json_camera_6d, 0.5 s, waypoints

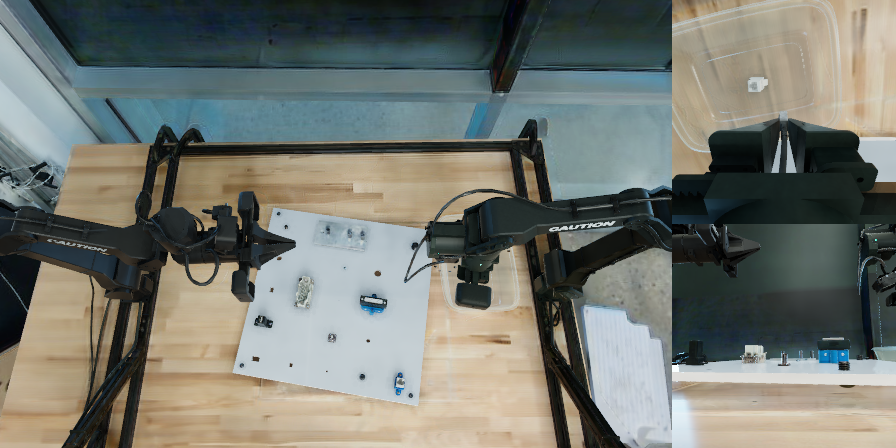R 271 96 968, 5 40 91, -18 90 -39, 8. Camera 1039, -3 -40 -91
{"arm": {"position": [0.271, 0.096, 0.968], "rotation": [0.983, 0.144, -0.118, -0.179, 0.905, -0.386], "gripper": 0.008}}

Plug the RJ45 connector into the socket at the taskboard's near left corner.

{"arm": {"position": [0.248, 0.119, 0.953], "rotation": [0.982, 0.154, -0.110, -0.185, 0.901, -0.393], "gripper": 0.000}}
